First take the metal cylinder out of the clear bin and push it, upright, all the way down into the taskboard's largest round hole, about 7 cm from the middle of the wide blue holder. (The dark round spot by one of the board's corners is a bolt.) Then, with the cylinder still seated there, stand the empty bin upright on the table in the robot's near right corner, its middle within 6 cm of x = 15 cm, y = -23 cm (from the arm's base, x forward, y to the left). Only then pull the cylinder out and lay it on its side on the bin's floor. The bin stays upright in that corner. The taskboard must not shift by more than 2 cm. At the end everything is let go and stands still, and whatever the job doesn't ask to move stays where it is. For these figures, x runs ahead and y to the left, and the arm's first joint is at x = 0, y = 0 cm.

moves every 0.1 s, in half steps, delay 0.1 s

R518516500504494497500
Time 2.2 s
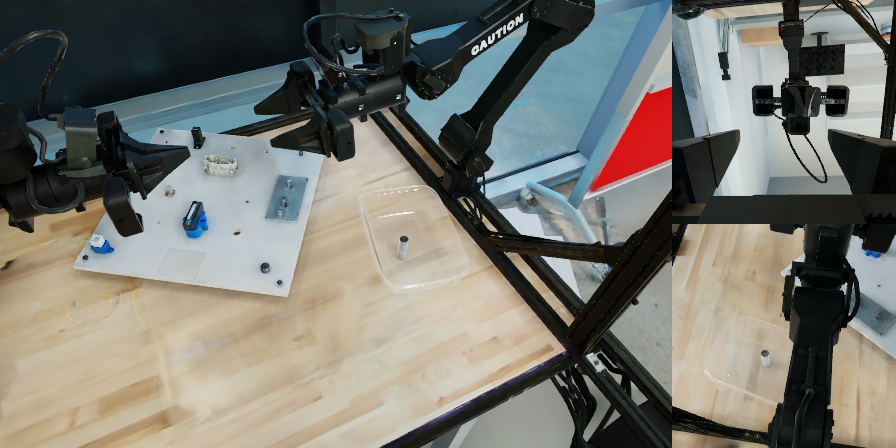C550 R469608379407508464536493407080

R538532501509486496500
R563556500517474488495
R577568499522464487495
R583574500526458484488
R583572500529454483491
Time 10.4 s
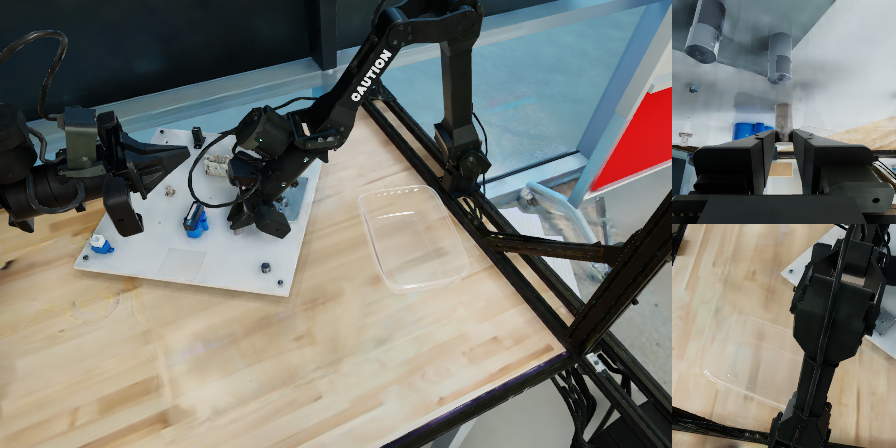C550 R448669387431568475534500406016

R500514500
R502512501
R502510501
R500512500
R502512501
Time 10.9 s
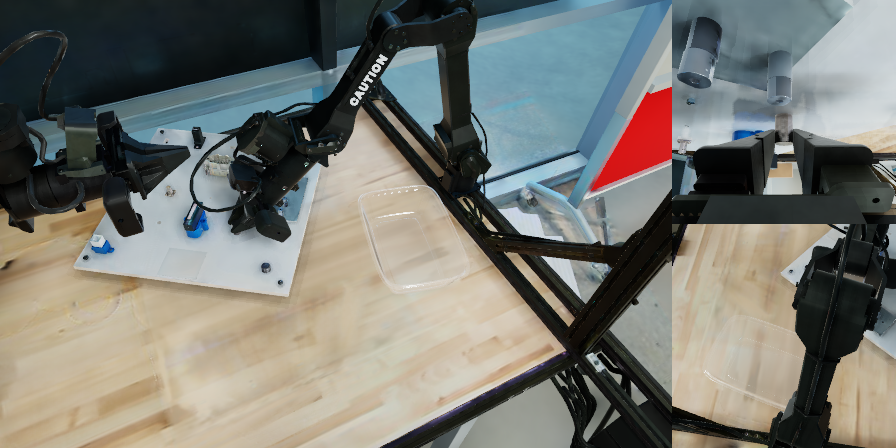C550 R448672387431568475534500406016

R502506501
hold
R502504501
R503504499
R502504501
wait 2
R500502500500500500523
R503504499500500500523
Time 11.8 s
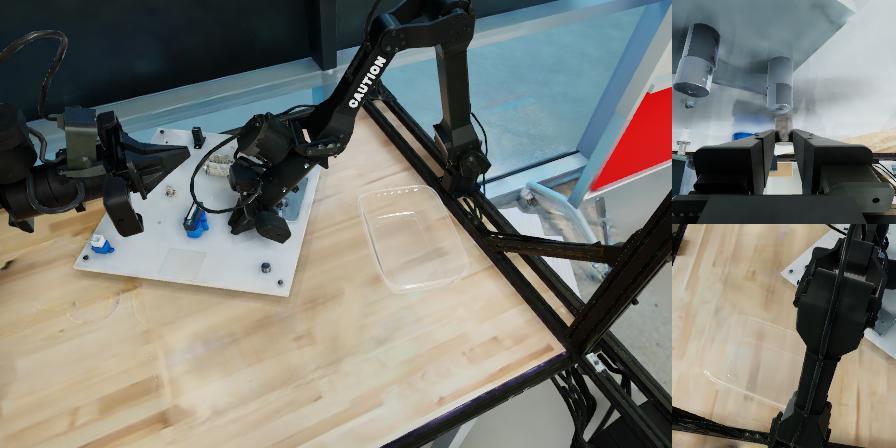C550 R448672387431568475534500406018

R502502501500500500519
R496494498
R496494500
hold
hold
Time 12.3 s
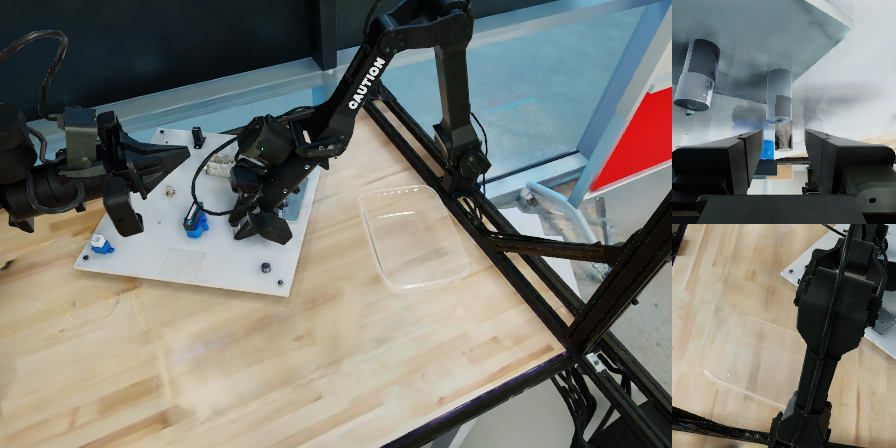C550 R448673387432569475534500406037

R508478502
R518458505
R529438510499514493500
R535432511498526486500
R540440505497540479500
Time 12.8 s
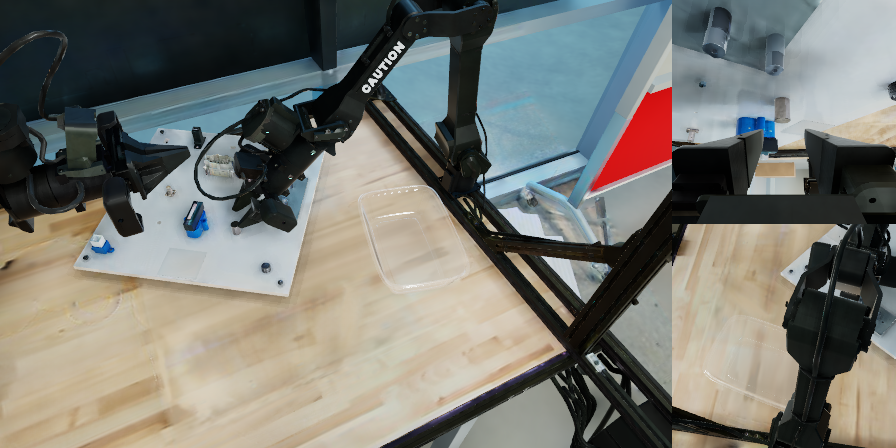C550 R453662389433572480526498404037

R545454500498546477500
R549470496497550474500
R551482492497550474500
R551490488497550476500
R552496486497550476500
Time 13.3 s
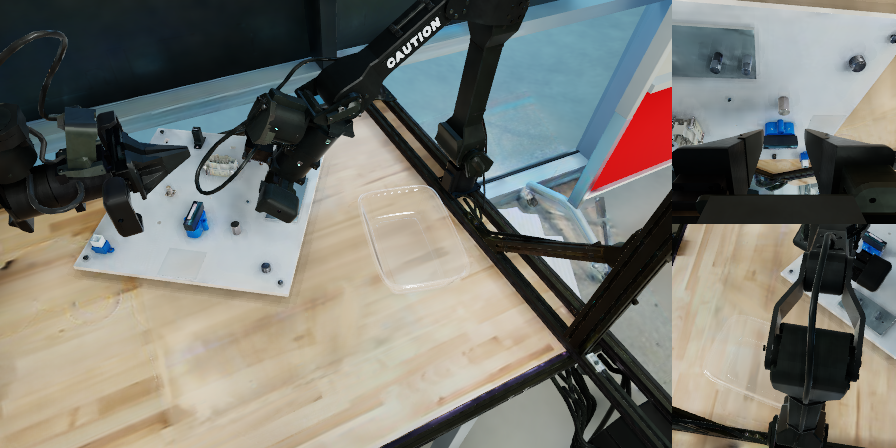C550 R465654387446584505484496401037

R550502485497550474500
R549500487497550474500
R548500486497550474500
R548500486497550474500
R548500484497550474500
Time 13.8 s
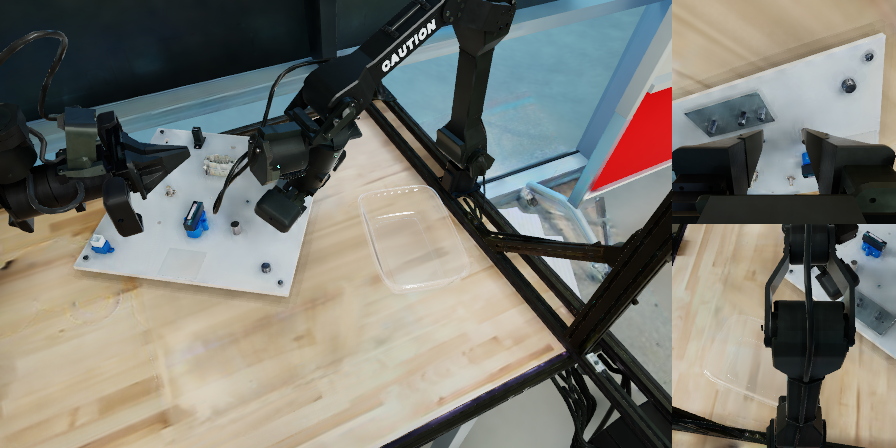C550 R477654383472593522444502417037

R551500483497550474500
R551500483497550474500
R551500483497550474500
R554498482497548474500
R557500480497548474500
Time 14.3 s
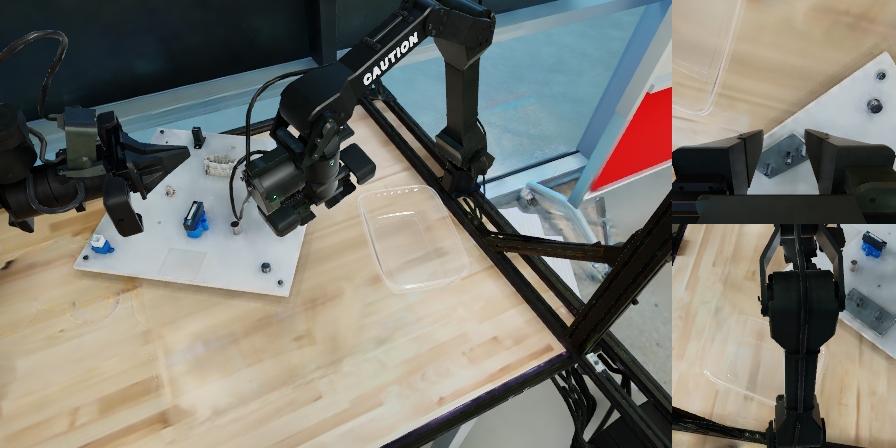C550 R490653378503597526416517448037

R559508481499550475500
R564514481499550475500
R560528488499538479500
R556538492498528486500
R541538498499514493500
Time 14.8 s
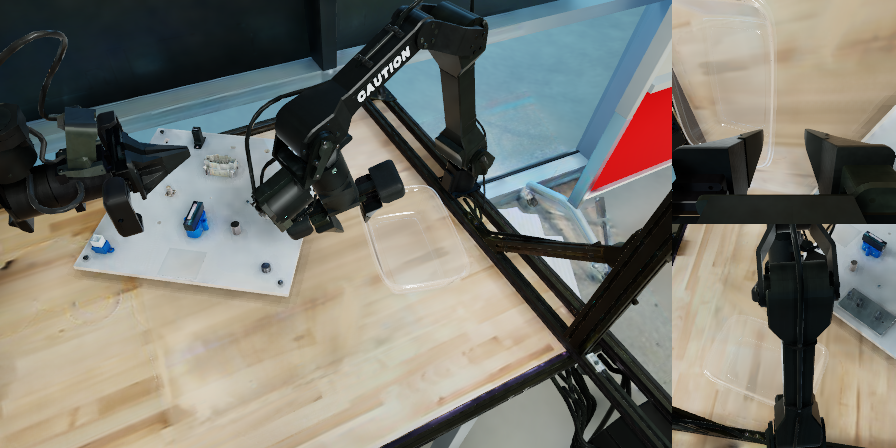C550 R505658375529594520408533480037

R527532500
R513516502
R504504502
hold
hold
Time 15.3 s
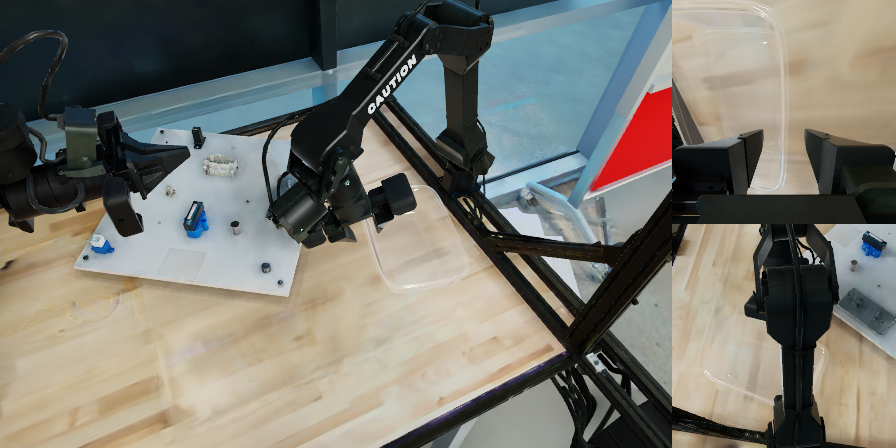C550 R508662374529594518407532483037

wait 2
R504516505
R509534509
R511540510
R511538510
R509530509
R506522505
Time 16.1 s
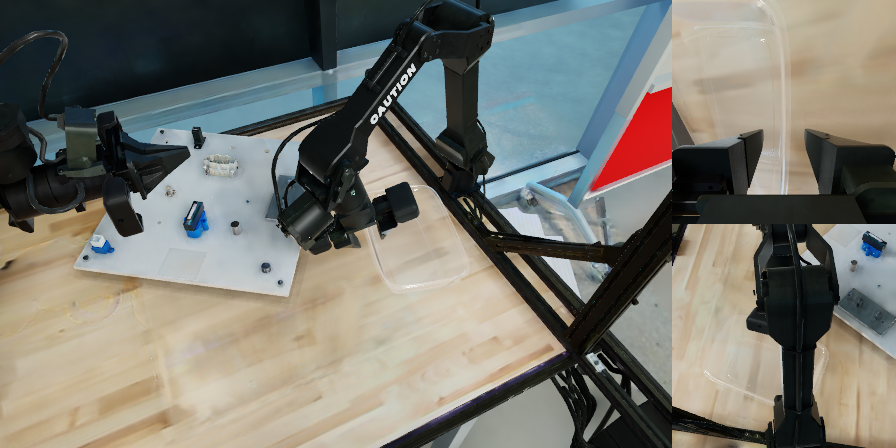C550 R510670377529594518407532483037

R502512501500498500463
R502504501501498498463
R500500500500500500476
R497500501500500500495
R499502502500500500495
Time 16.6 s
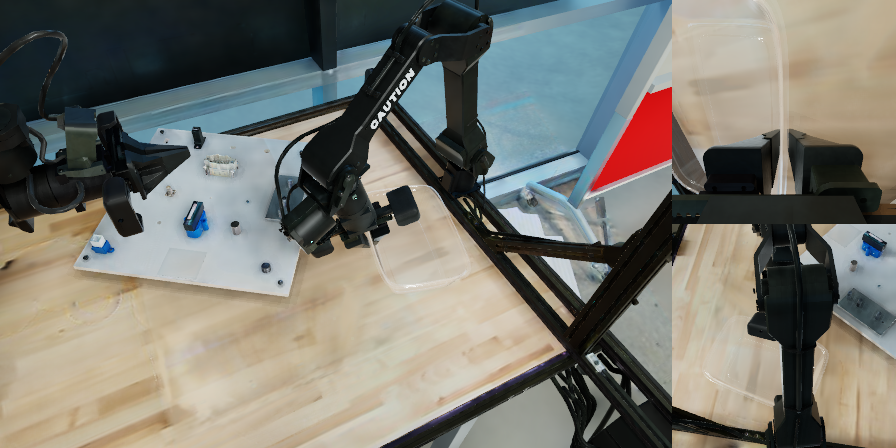C550 R511672377530594518407533482006

R498500499500500500495
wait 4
R492482498
R483464498
R467440508
R454424519
R445442564499494502495
R441468602501490503495
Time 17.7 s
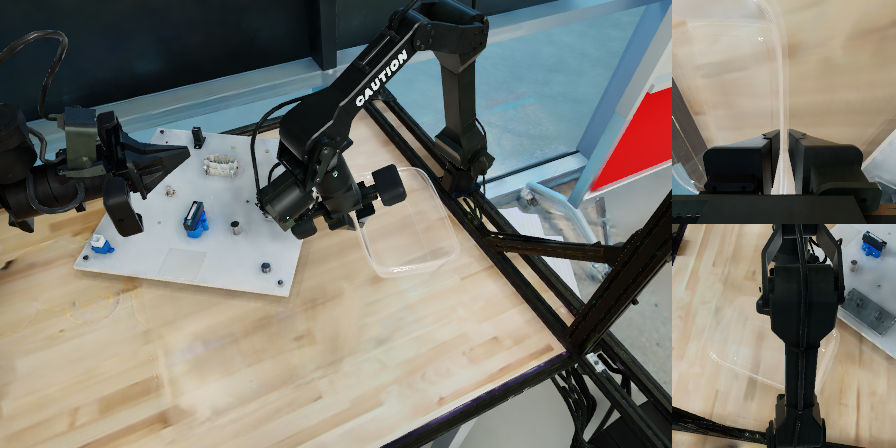C550 R502658382530593519408533482006

R444486624502488501495
R446492628502486501495
R456498630502486501495
R462498633502486501495
R478500637502486501495
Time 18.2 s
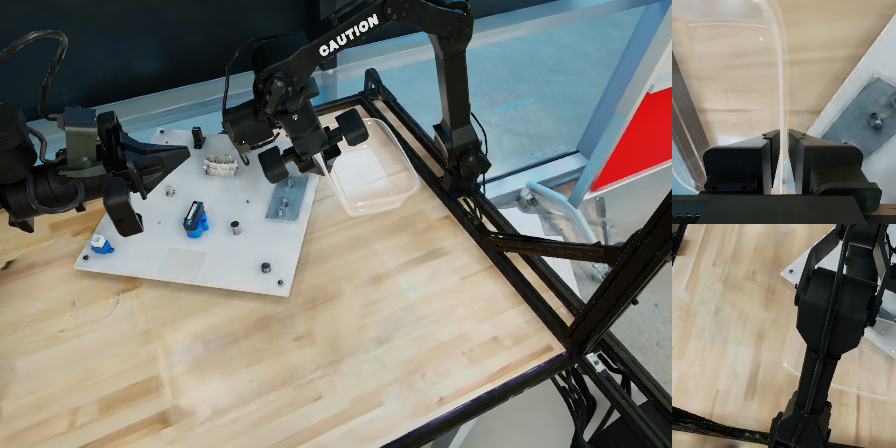C550 R489657414527594522410532472006

R486500639502486501495
R499502634502486501495
R506504629502488501495
R508526603500492500495
R506546581500494500495
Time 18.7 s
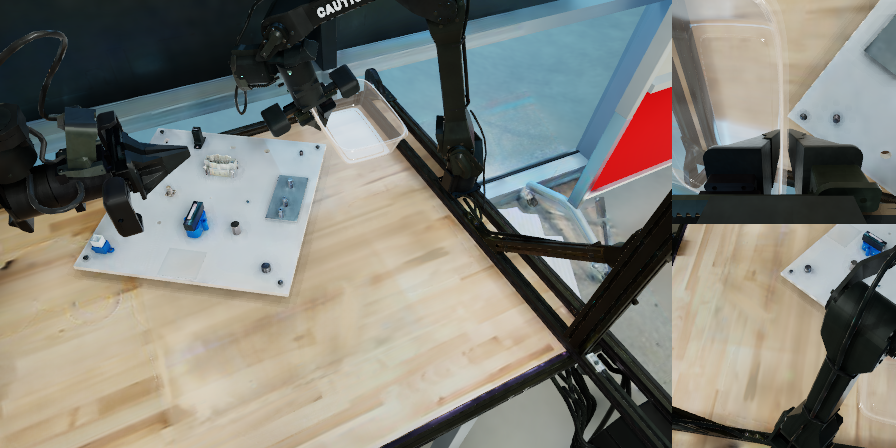C550 R490659446525594525414533462006

R505558547
R503558526
R502546510
R502534505
R501516503
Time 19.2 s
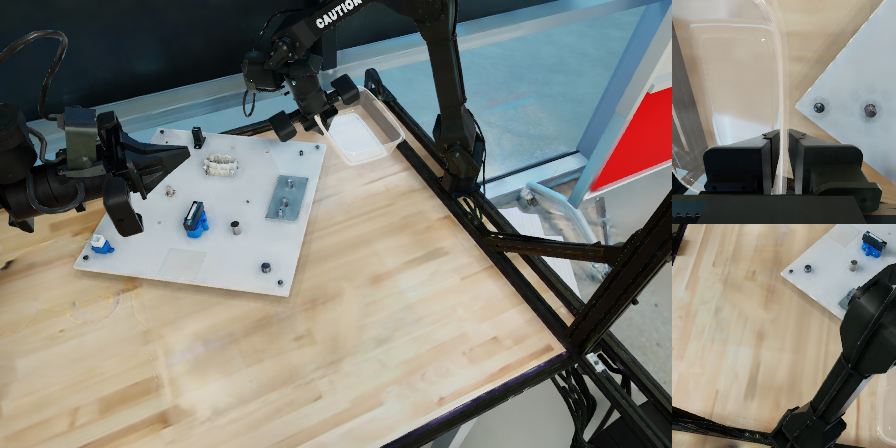C550 R490671453523594525413532462006

R500504500
hold
hold
R500502500500500500520
R500502500500500500520
R500500500500500500516
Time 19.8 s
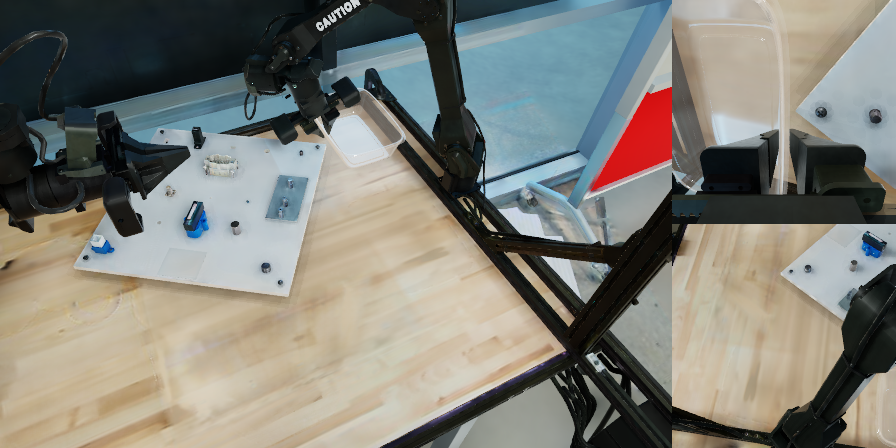C550 R490672453524594525414532461023

hold
hold
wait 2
R494478495
R488456487
R480432474501488507500
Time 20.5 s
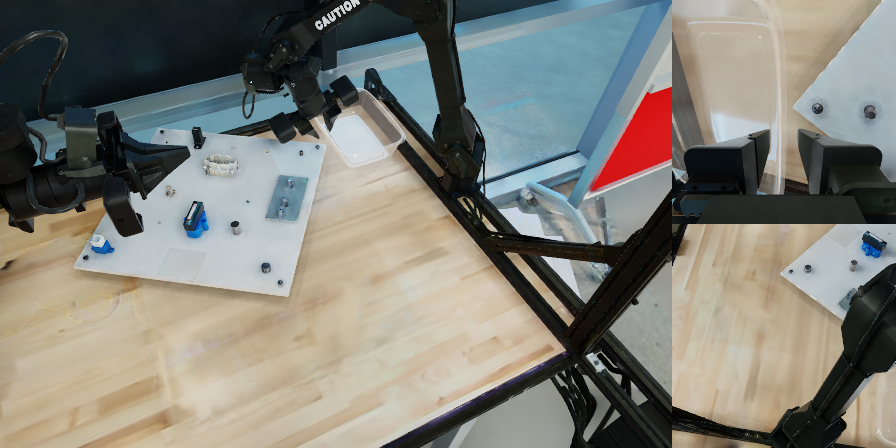C550 R489668452524594525414532461024

R473420464500476513500
R461436444500464522500
R457460431503456526500
R458484427502454528512
R458492432501452530512
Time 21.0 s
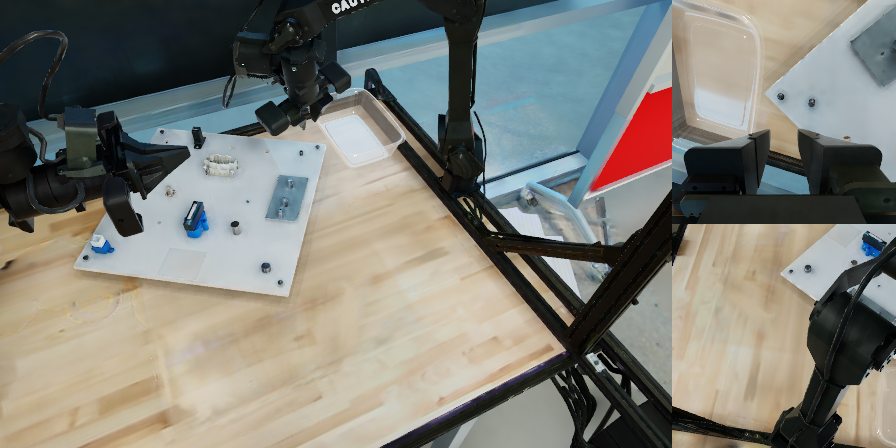C550 R480655438498596529425518436029

R462496434502452528507
R462496434502452528500
R463494436502454528500
R465494437502454528500
R466496435502454528500
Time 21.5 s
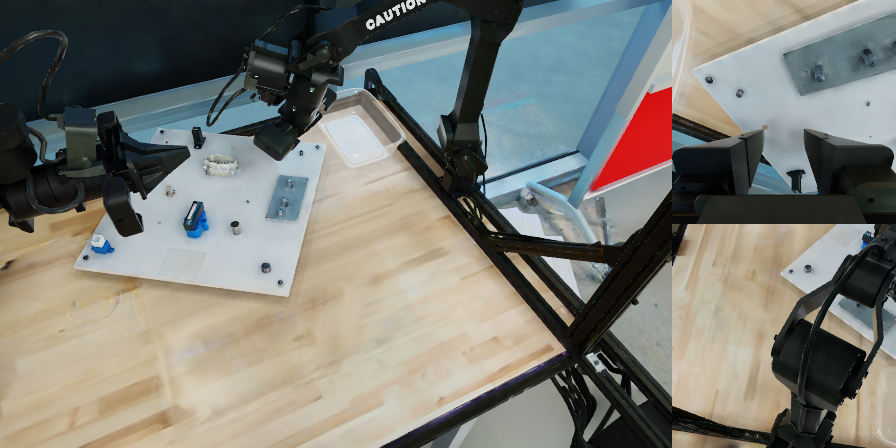C550 R470654422464591522454504411036

R464494434501452530500
R462494434501452530500
R464492434502454530500
R463494427502454530500
R462494425503452529500
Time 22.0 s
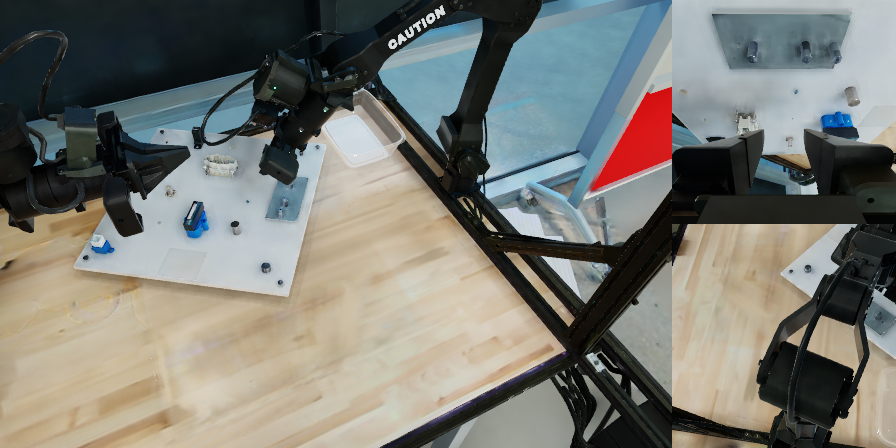C550 R461654406437578503493498400036

R459508425502454528500
R460522424501456525500
R469538442502470519500
R479548458501480512500
R489544474502492505500
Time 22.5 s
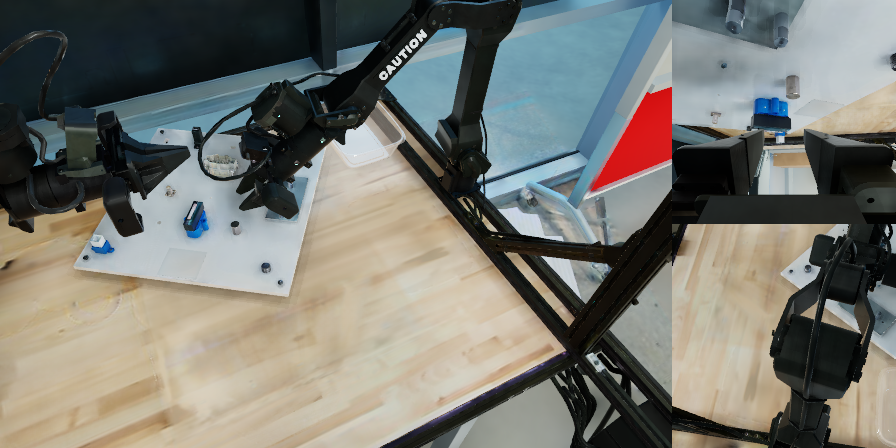C550 R452660390427565482525500403036

R492534485
R496518494
R498508499
hold
hold
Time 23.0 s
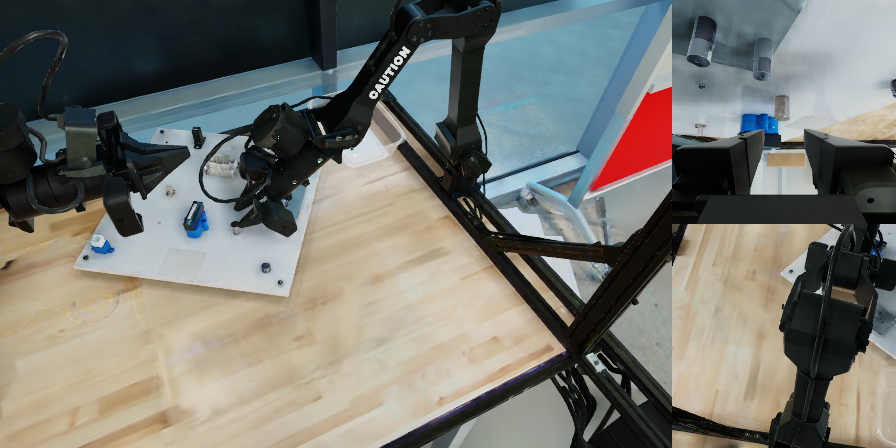C550 R451665388426565481526501403036

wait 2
R491518500
R481534497
R482534495
R484526496
R492514498500500500464
R496502498499500502464
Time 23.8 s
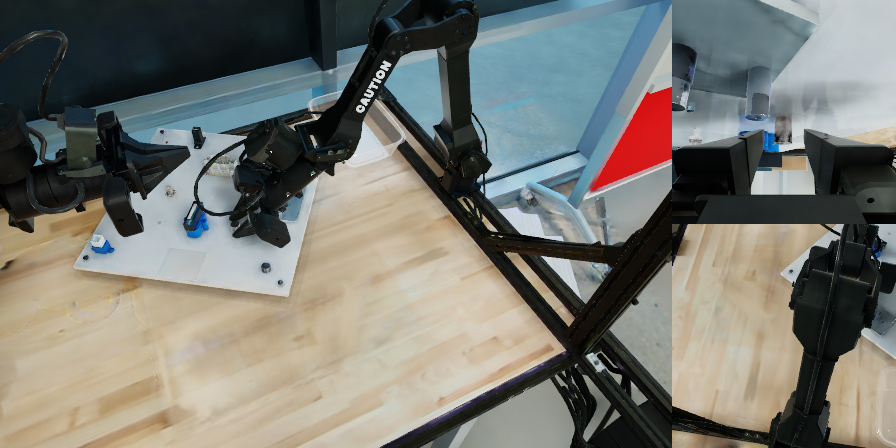C550 R448672387426565481526501403023

R500498500499500502477
R502502501500500500485
R501502498500500500485
R500498500500500500485
hold
hold
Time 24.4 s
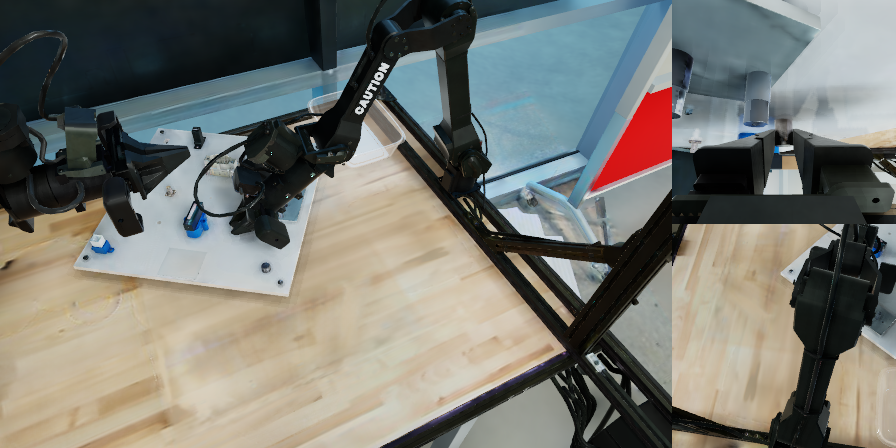C550 R448672387426565481525501403016

hold
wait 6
R500488500
R500474500
R500460500
R501458498
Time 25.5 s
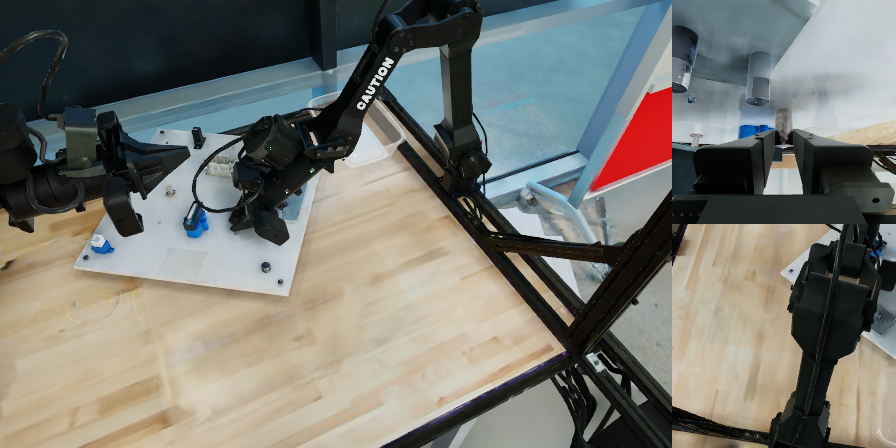C550 R448668387426565481525501403016

R503440504497502496490
R507426508496506494490
R535440542492518480490
R562462572487528469490
R573486586481534461490
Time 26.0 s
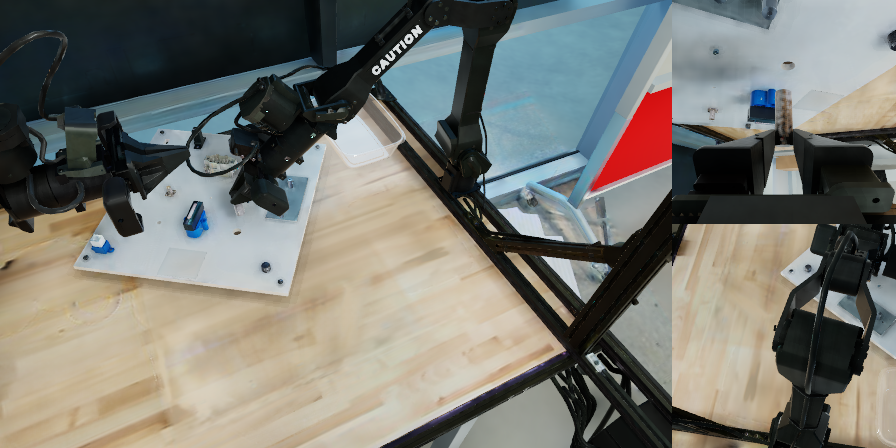C550 R454654395433573486514493401016

R571498581481536461490
R567502576481536461490
R565502576481536461490
R563502570481536461490
R561504569481536461490
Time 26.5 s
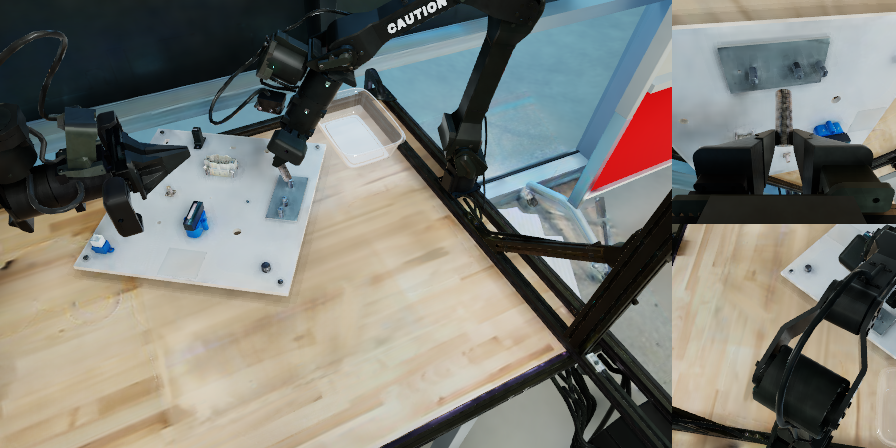C550 R471653414457590490477479405016

R559502568481536461490
R559502568481536461490
R560502567481536461490
R560502567481536461490
R564502568481536461490
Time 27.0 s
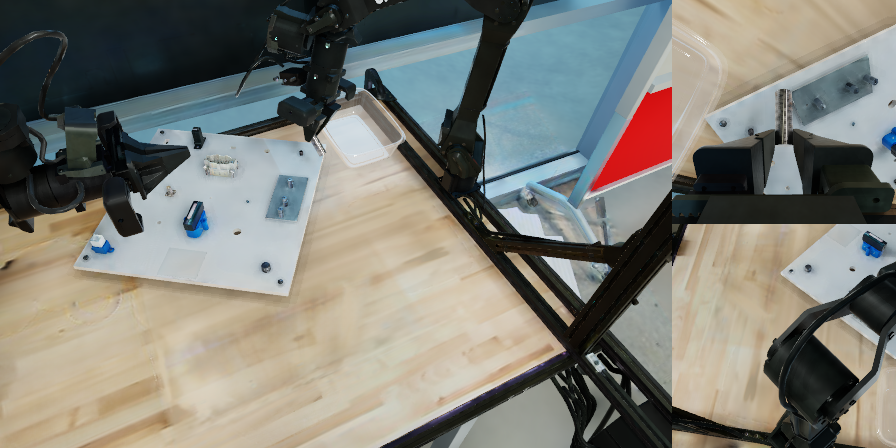C550 R487653431484597484442478422016

R563502570481536461490
R567502572481536461490
R568506577481536461490
R565534571481534461490
R558562563483532462490
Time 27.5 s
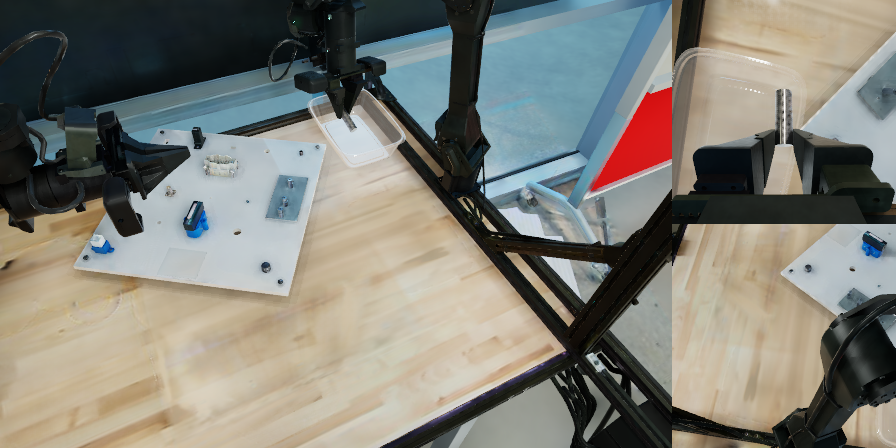C550 R503655448510595469415491447016

R535580538487524473490
R517584520493516483490
R507574508497508492490
R505562507
R505542503
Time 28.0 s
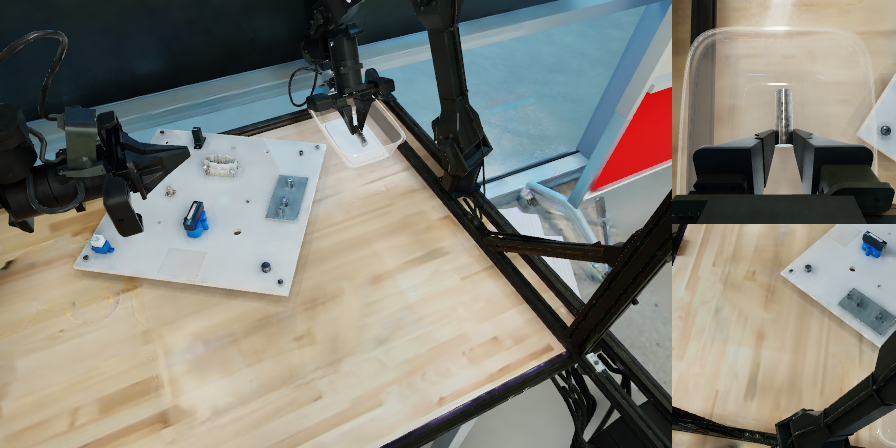C550 R508674454517591462409500459016

R504530502
R502514501
R500506500
hold
hold
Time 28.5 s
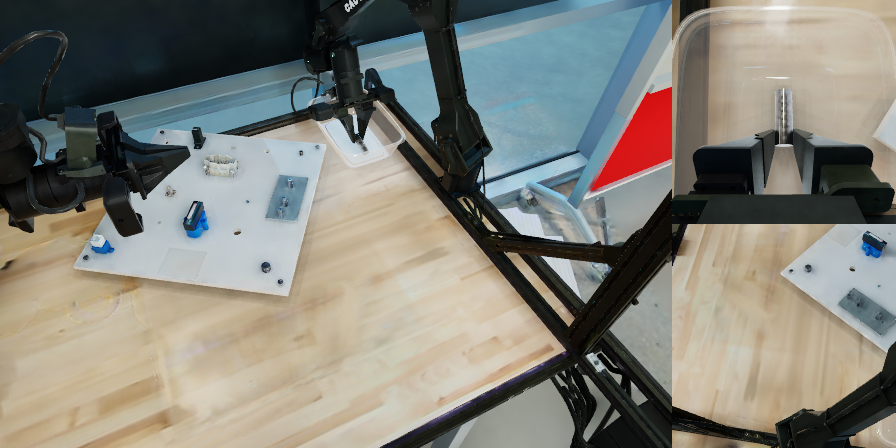C550 R508677455517591462409500459016

R500500500500500500515
R500500500500500500515
R502500501498500499513
hold
hold
hold
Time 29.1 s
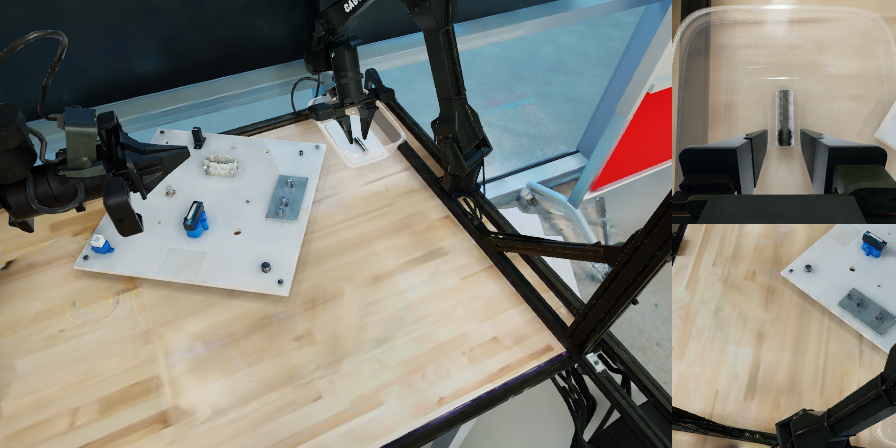C550 R508677455518591461409500459029

hold
R501480498502500501500
R501462498
R499436502516500508500
R499420502530500515500
R499416502537500516500
